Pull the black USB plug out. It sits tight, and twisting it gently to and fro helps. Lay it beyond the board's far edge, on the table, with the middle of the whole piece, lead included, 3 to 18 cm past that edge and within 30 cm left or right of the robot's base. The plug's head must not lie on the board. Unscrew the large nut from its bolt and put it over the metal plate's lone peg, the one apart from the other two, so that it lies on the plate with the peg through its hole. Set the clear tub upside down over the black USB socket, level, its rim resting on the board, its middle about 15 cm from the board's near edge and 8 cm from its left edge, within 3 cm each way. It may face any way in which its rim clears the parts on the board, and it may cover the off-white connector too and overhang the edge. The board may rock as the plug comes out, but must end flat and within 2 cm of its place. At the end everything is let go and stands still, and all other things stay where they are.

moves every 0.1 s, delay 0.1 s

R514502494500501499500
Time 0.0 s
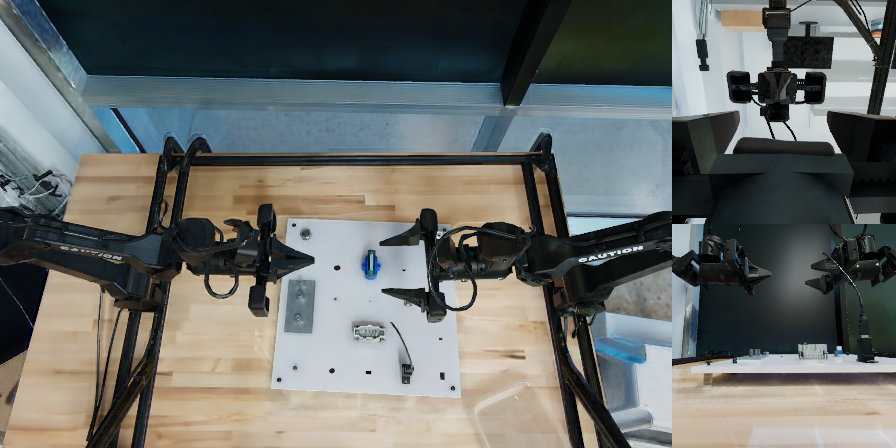C565 R516691323400508498502501400080

R527504488499501497500
R534506485499501496500
R530511484499502496493
R527517481500502495493
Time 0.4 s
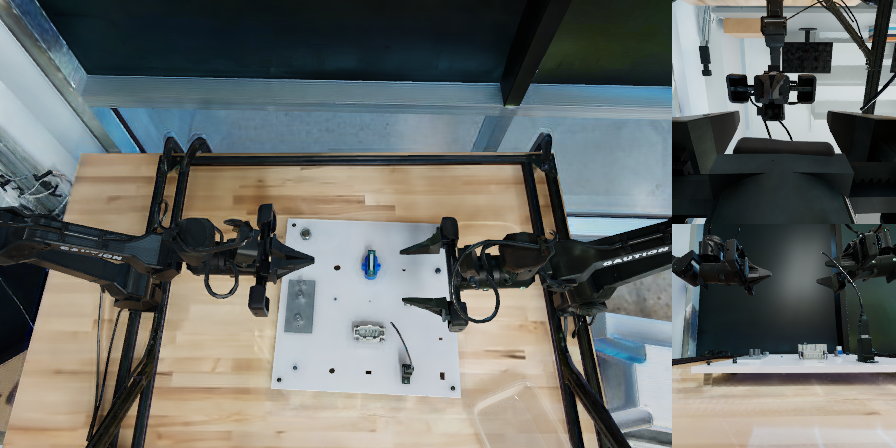C565 R526692318401511500500500400079

R520516484500501496500
R512520484500501496493
R507526481499501495494
R506529480499501495500
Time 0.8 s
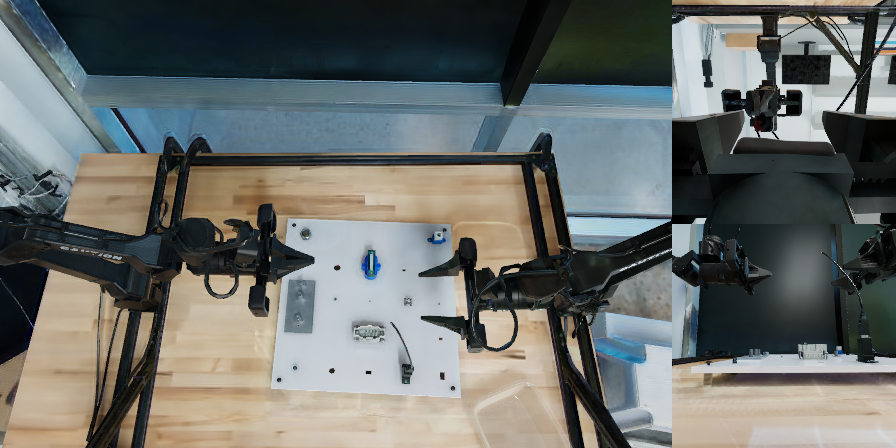C565 R533700311401517501499500400070

R505530482500501495493
R504531481500500495493
R503532480500500495500
R502520488500501497500
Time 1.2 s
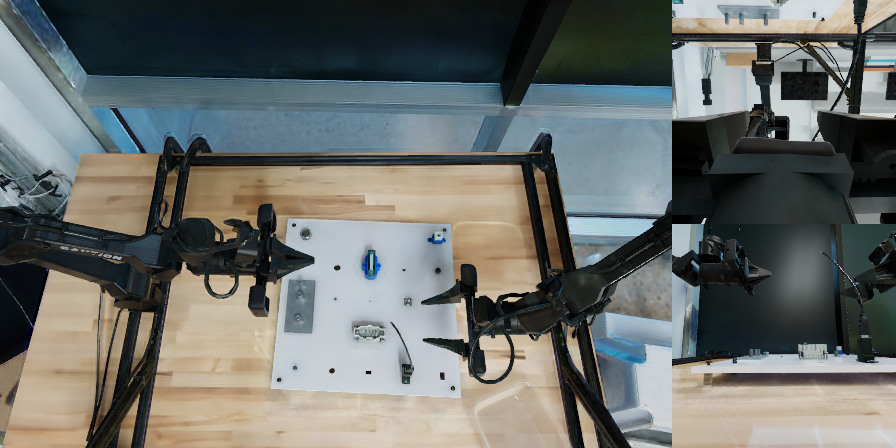C565 R535712303403524502498500400062

R502520488500501497493
R503526484500501496493
R503529481500500495500
R502519488500500497500
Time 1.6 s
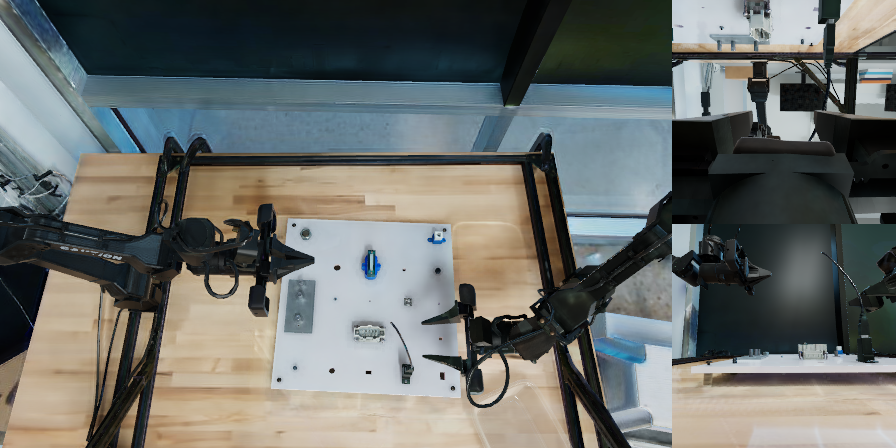C565 R536721297404528502498500400055

R501515491500500498494
R502516491500501497494
R502515490
R501512493
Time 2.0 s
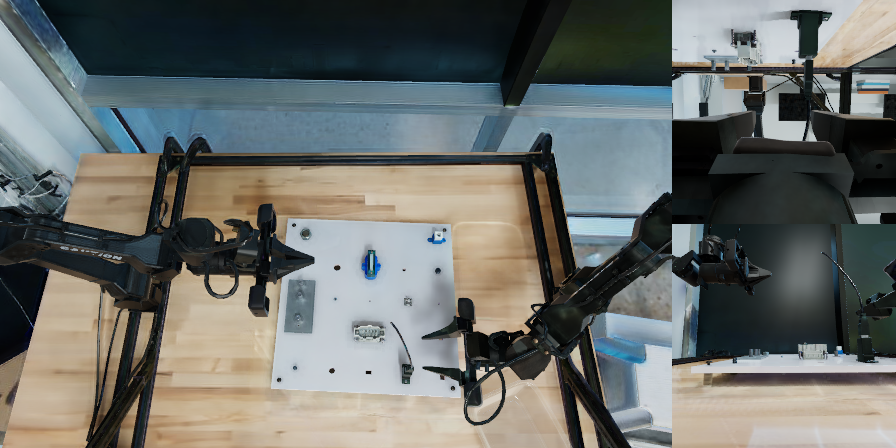C565 R537728292405532503497500400050

R501510494500500498500
R500507495
R500506495
R501506496
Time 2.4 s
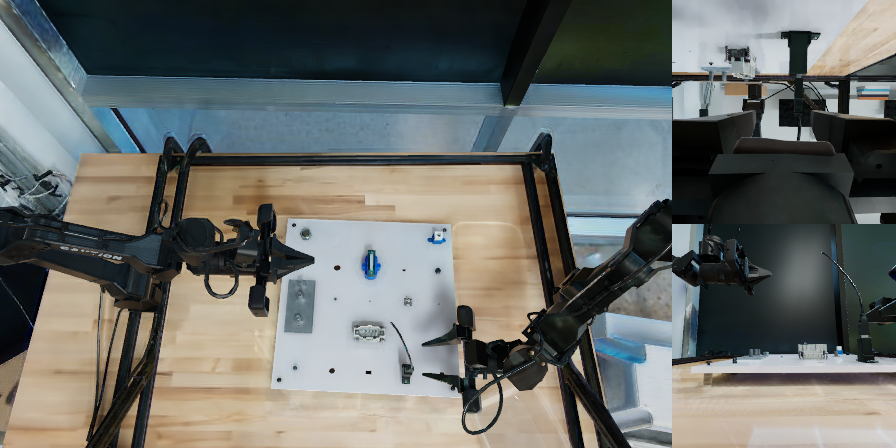C565 R537732290406534503497500400050

R500505496
R500504497500500499500
R500505497
R500503498
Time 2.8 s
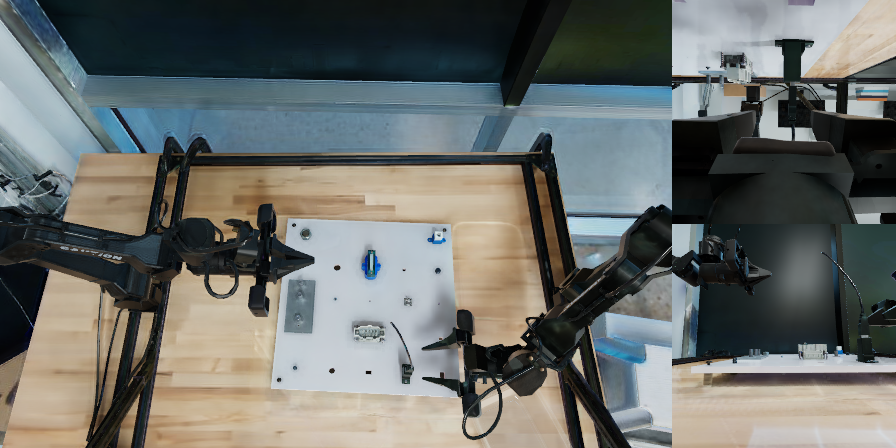C565 R537734289406535503497501400050

hold
hold
hold
hold
R494502500500500500488
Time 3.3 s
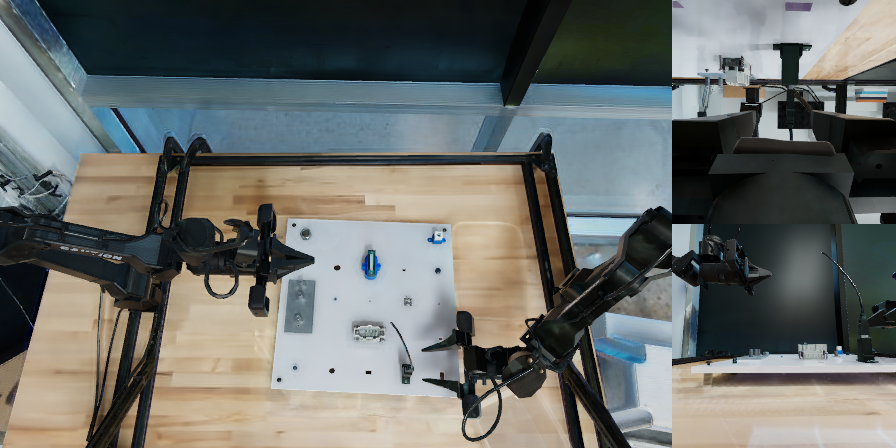C565 R537734288406535503497501400050

R489505500500500500488
R488506500500500500492
R493503499
R495503499500500500488
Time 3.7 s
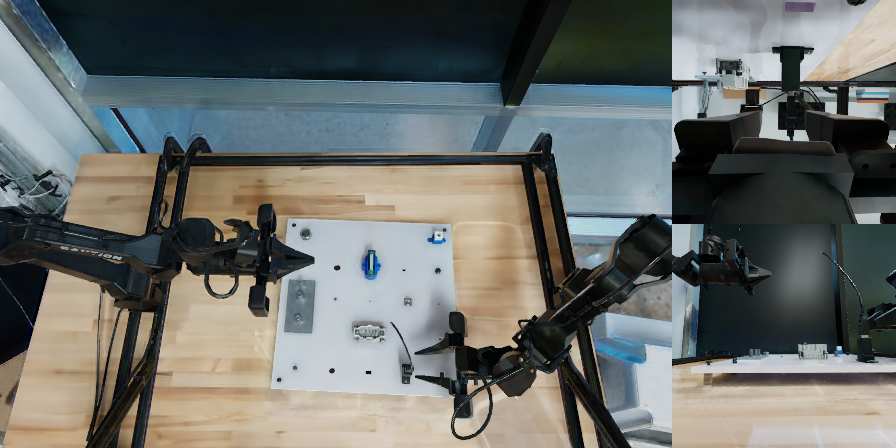C565 R534736289406535503497500400038

R494503499500500500489
R494503499500500500493
R494503500
R494502500
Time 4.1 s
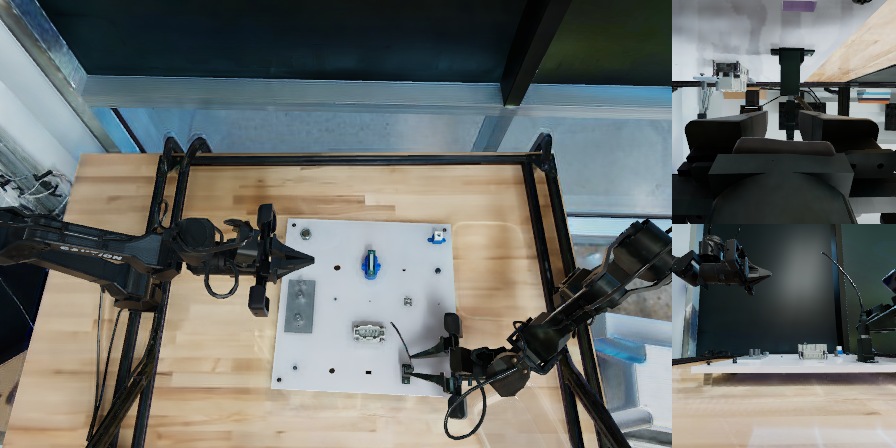C565 R532737288406535504496500400027

R494503500
R496503499
R498501500500499499472
R500500500500499499472
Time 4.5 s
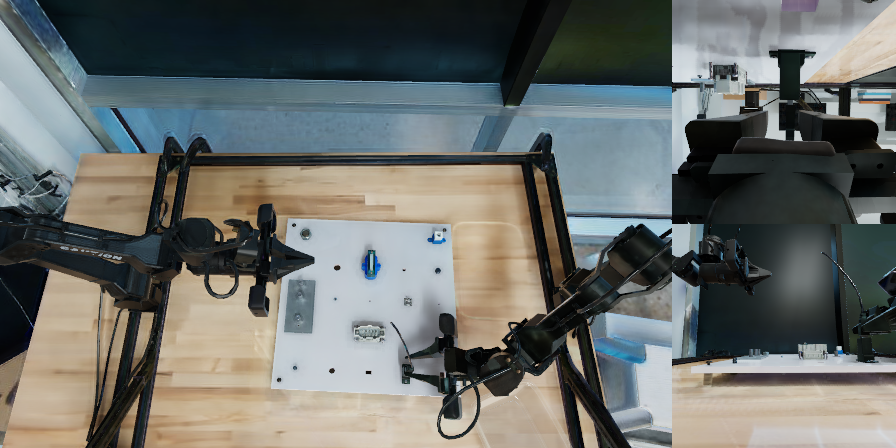C565 R530738288406535503496500400021

R500500500500500500484
R500501502500501500493
R500501502500501500493
R500500501500500500493
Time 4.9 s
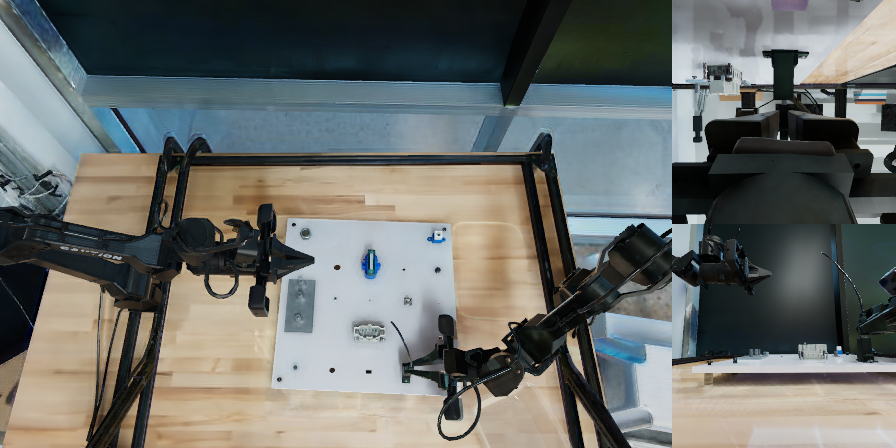C565 R530738287407536502498500400007

hold
hold
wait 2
R500500500500497500493
R500500499501493500493
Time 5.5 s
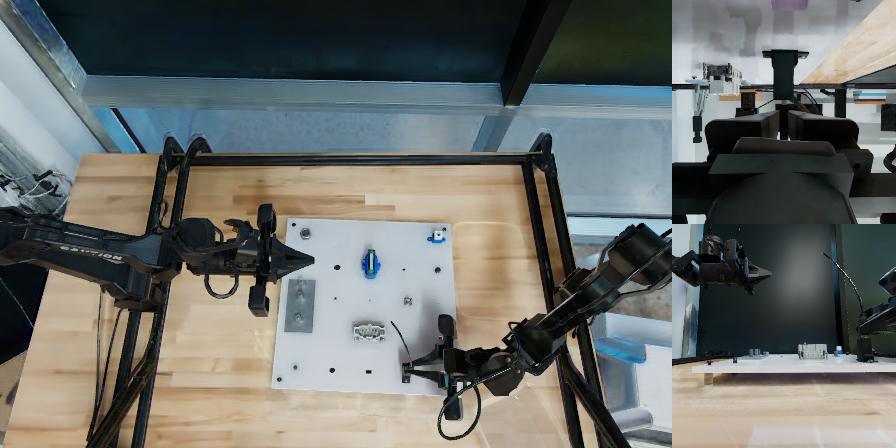C565 R530738287407536501499499400007

R500498499501502500493
R500497499500514500493
R500497498499504500493
R500497497499488501493
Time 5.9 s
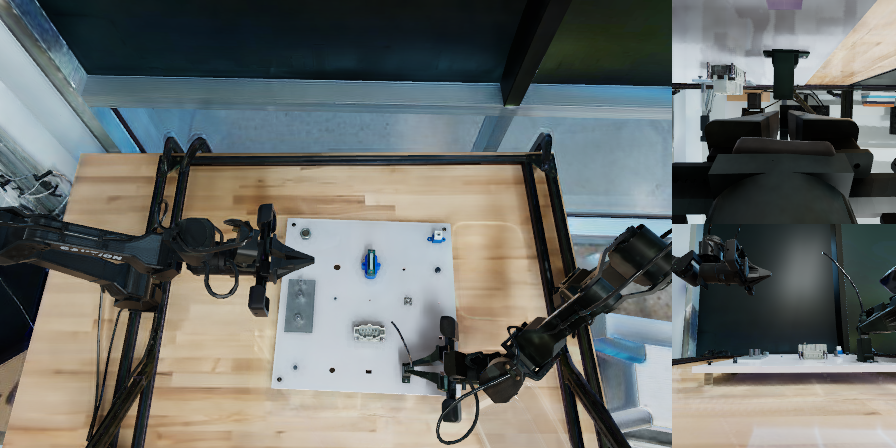C565 R530738288407536507493501400007

R499497498500496501493
R499496498500511501493
R499495498499504501493
R500496498500488500493
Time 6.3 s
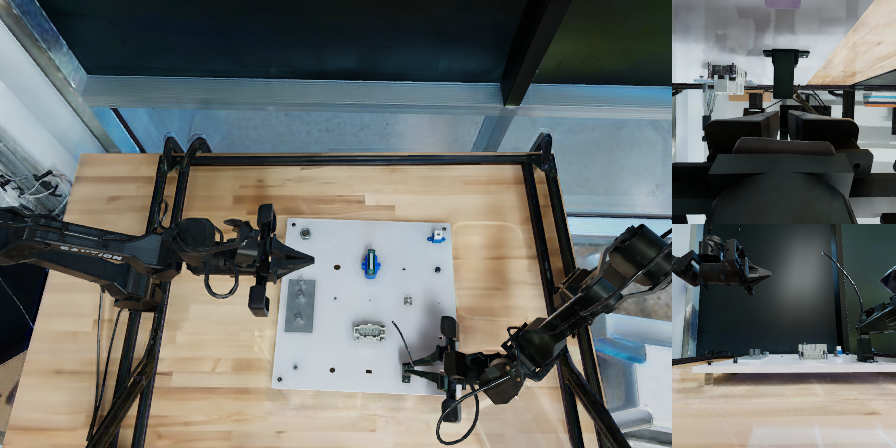C565 R530738288407536507493501400007

R500495498500495501493
R499495499499511501493
R499495498499504501493
R499494496499488501493
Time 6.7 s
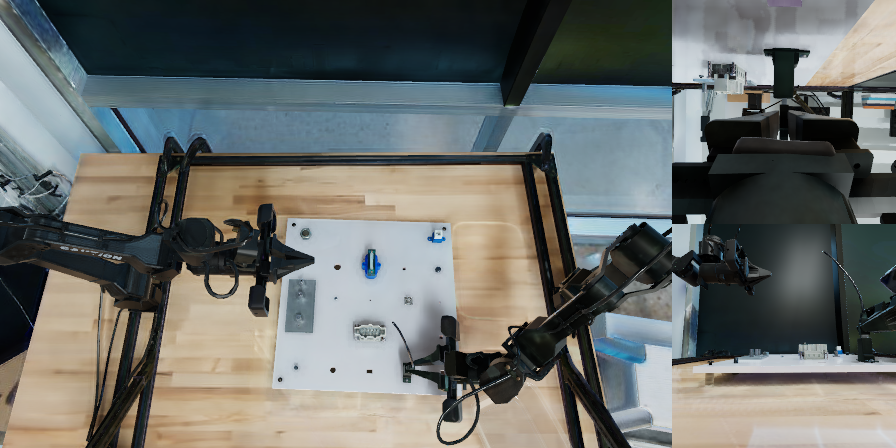C565 R530738288407537507493502400007

R499493498500494501493
R499492498499509501493
R499490498498507502493
R498488498498498502493
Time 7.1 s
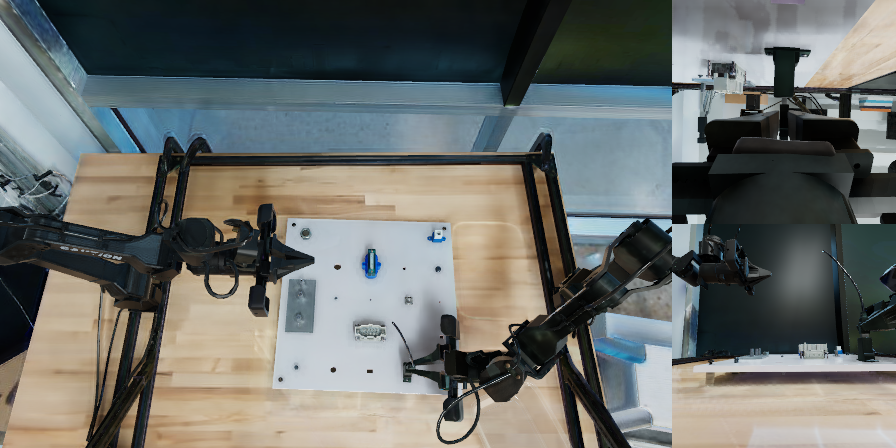C565 R531737288408538507494502400007

R498491497499495501493
R498493497
R499495498
R499495497
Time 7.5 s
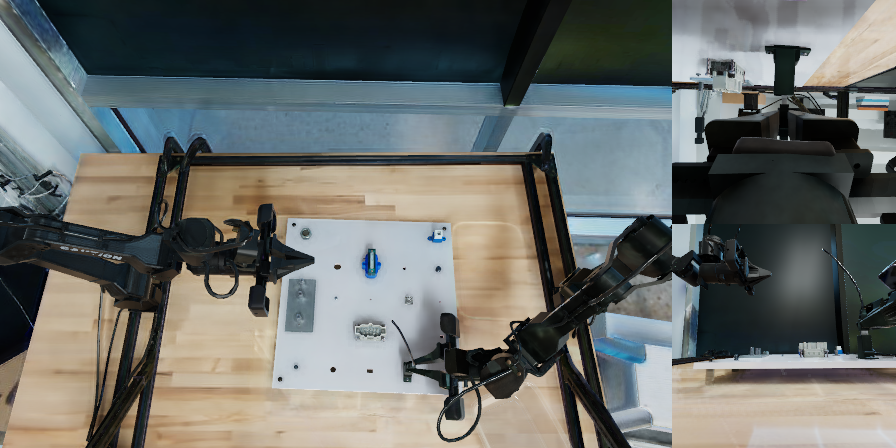C565 R530736288408538504497502400007

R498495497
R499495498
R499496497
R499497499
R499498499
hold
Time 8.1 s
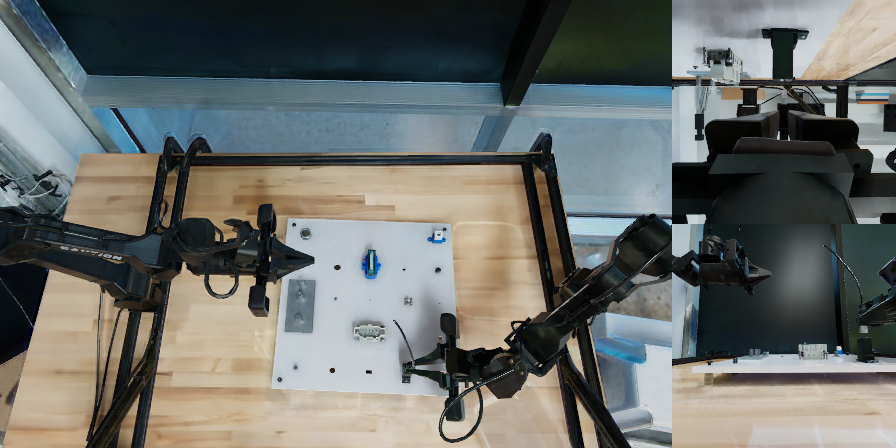C565 R530733287406535503497499400007

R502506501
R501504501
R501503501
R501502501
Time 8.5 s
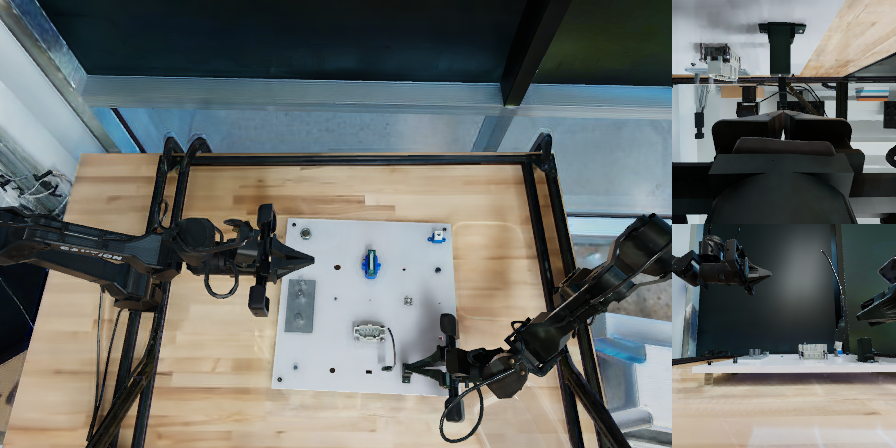C565 R530733287406535503497500400000

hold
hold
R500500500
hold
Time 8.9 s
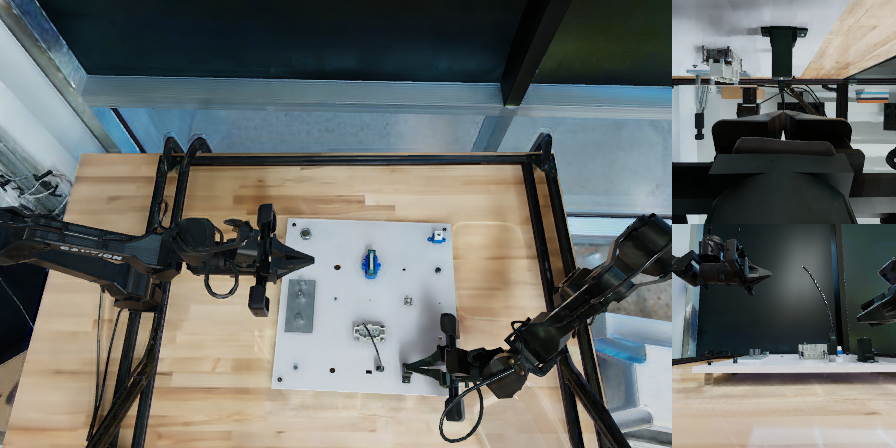C565 R530733287407536503497500400000

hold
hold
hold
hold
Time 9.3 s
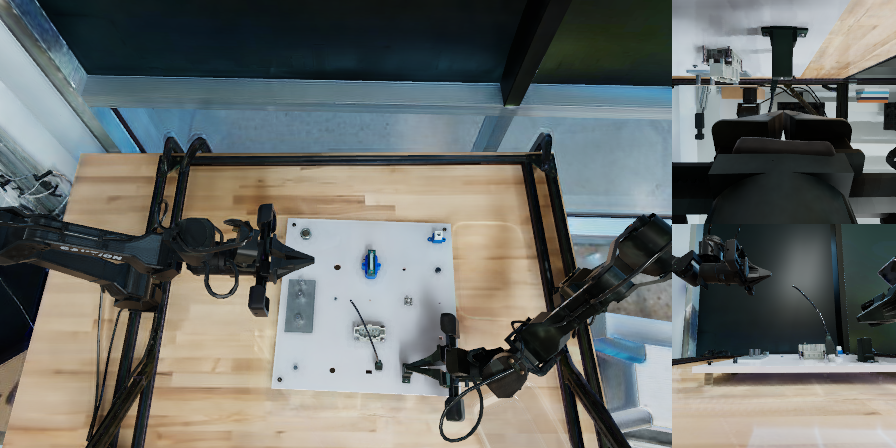C565 R530733287407536503497500400000

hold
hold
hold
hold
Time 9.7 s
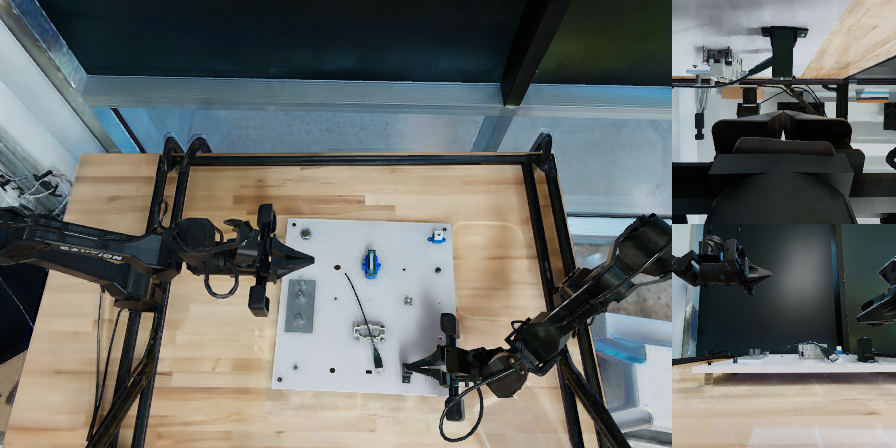C565 R530733287407536503497500400000

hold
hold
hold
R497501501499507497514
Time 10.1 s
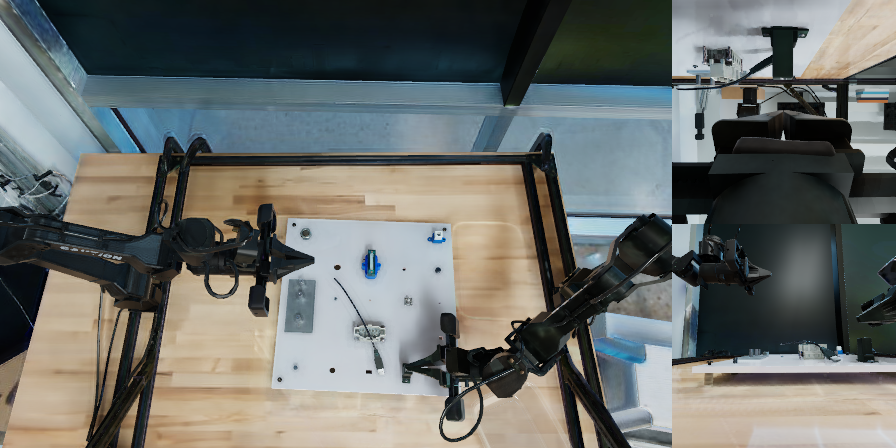C565 R530734287407536503497500400000

R494502501497514495507
R491501501496518494506
R492502501496519494500
R492502501497518494505
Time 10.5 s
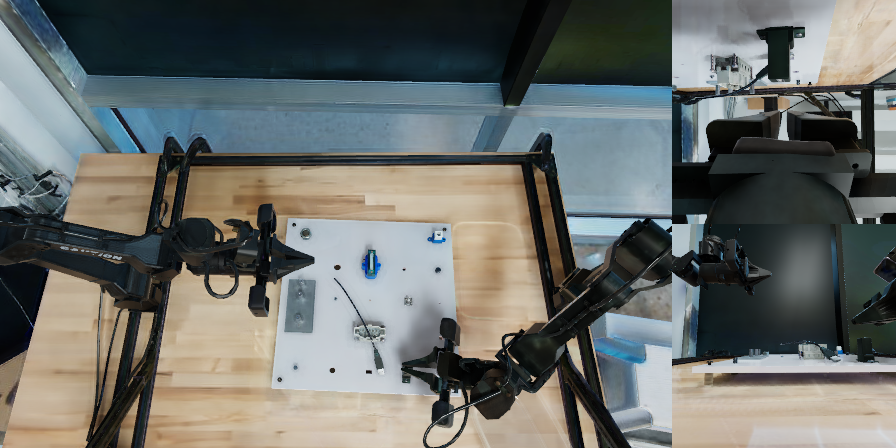C565 R527734288411542518479498402006

R492502501497518494505
R492502501496518494507
R492501500496518494505
R492502501496518494507
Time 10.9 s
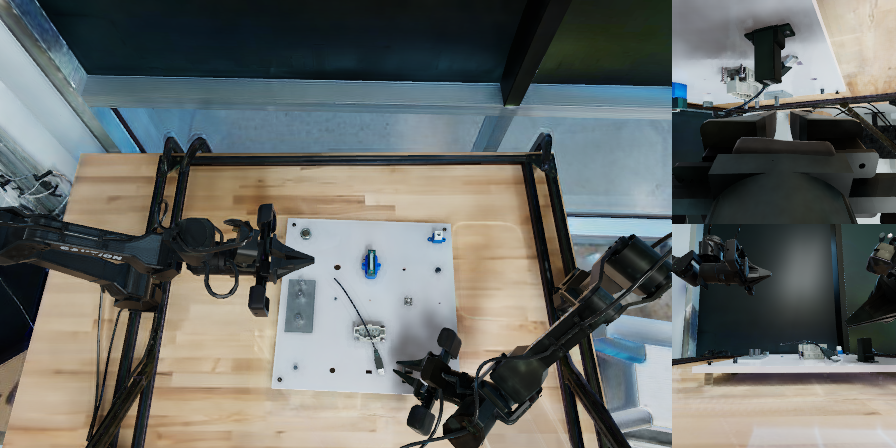C565 R524736288422551537455496411013

R492501501497518494505
R493502501497518494507
R493502501496518494505
R494504501496518494507
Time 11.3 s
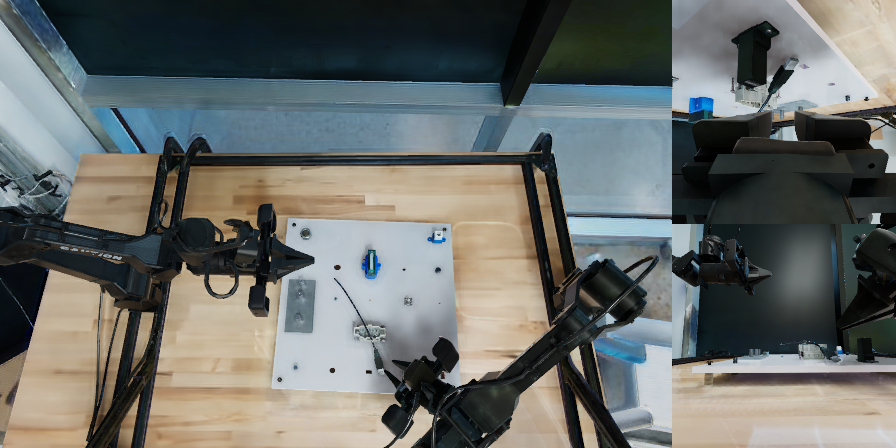C565 R522737288439559553434498425021

R494504501496519494505
R495505501496518494506
R495506502497518494500
R496509502497517494500
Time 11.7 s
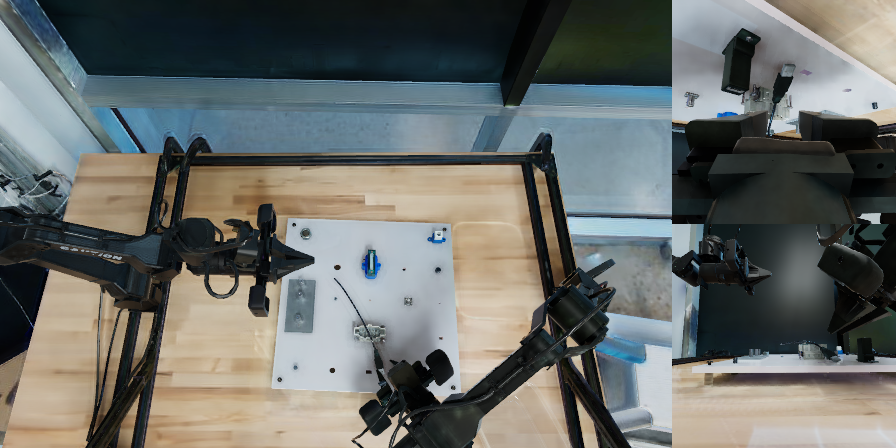C565 R519740289459566562417501444028

R498510502497516494500
R499508501497511496500
R499506501498508498500
R500506501499507498500
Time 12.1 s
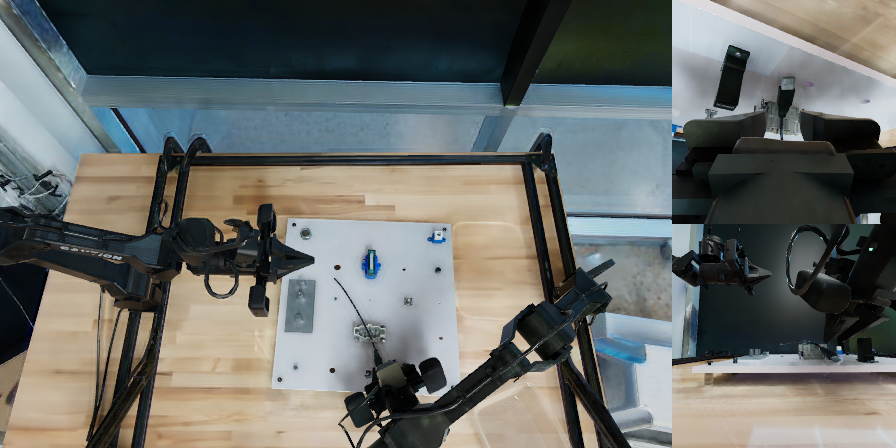C565 R519744290476571566408506461029

R499506501499506498500
R500505502499506498500
R500505502499506498500
R500505501499506498500
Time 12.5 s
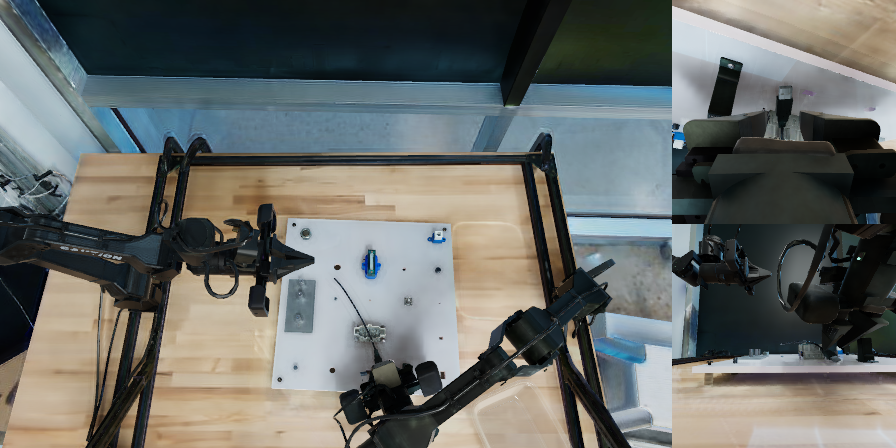C565 R519746290484572567405508468029

R500502500499503499500
hold
hold
hold
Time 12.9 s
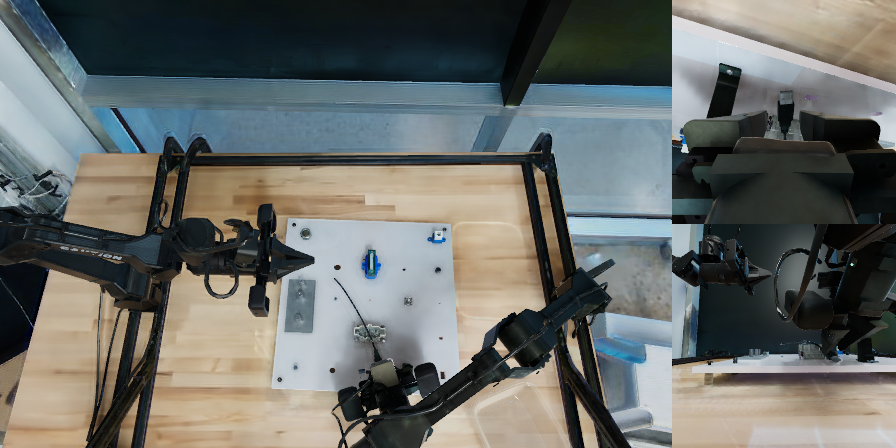C565 R519747290488573567404509472029

R499502502
R499503503
R499504504
R499503504
R499503505
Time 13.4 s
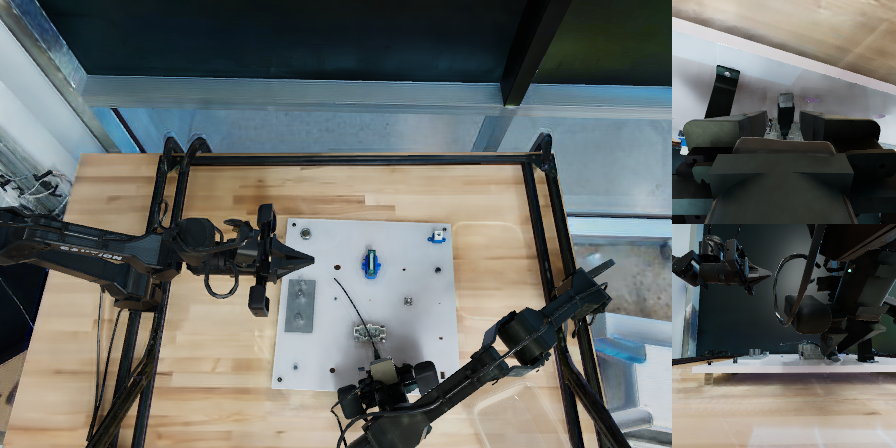C565 R519749291488573567404509473029

R499503504
R499503504
R499504505
R499504504
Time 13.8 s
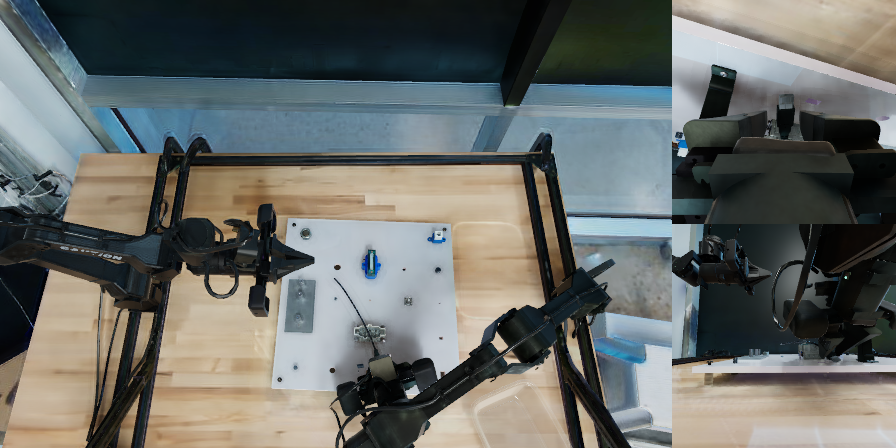C565 R518750293488573567404509473029

R499501502
hold
hold
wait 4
R500500500500500500470
